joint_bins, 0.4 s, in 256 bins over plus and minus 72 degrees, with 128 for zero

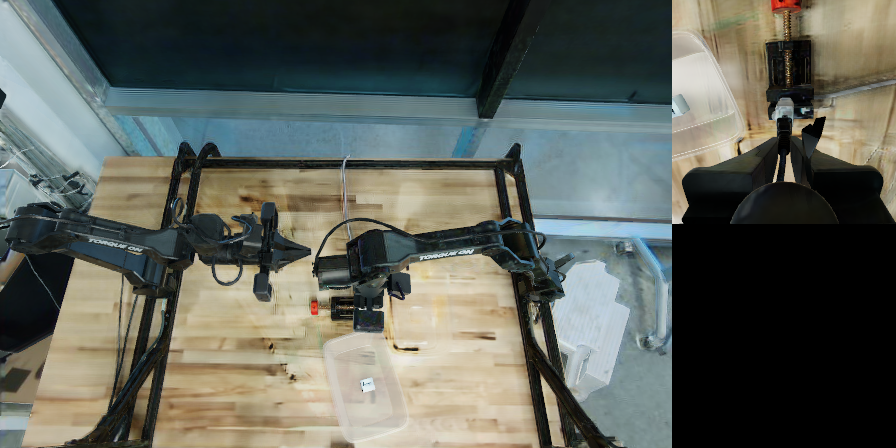R joints 6 124 116 -82 -2 -172, 417 53 134, 0 4 -100, -4 -100 -4, 10. Camera 474 301 1034, 1 -42 -91, -100 -2 -1

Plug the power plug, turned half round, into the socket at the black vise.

128 129 129 128 128 120 0
